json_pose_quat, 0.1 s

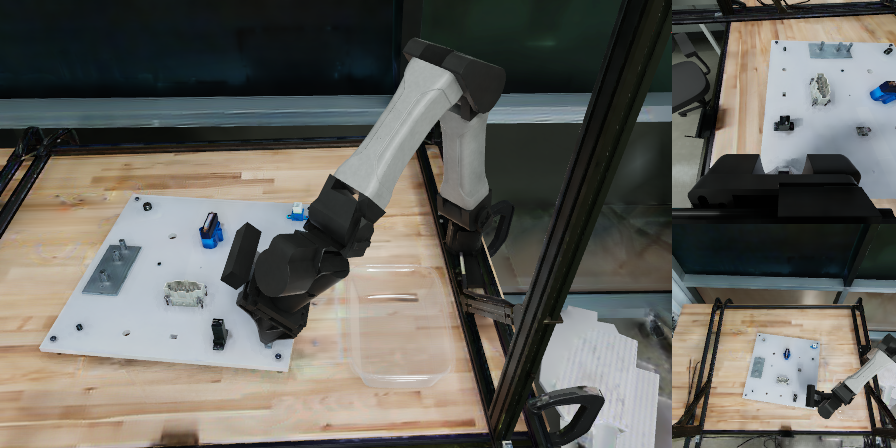R 343 221 54, 67 -10 -73, -13 -99 2, 14. Camera 260 744 727, -3 -75 -66, -100 4 0
{"arm": {"position": [0.343, 0.221, 0.054], "rotation": [0.032, 0.929, -0.058, 0.364], "gripper": 0.014}}

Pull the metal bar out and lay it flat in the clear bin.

{"arm": {"position": [0.340, 0.220, 0.098], "rotation": [0.030, 0.933, -0.029, 0.358], "gripper": 0.010}}
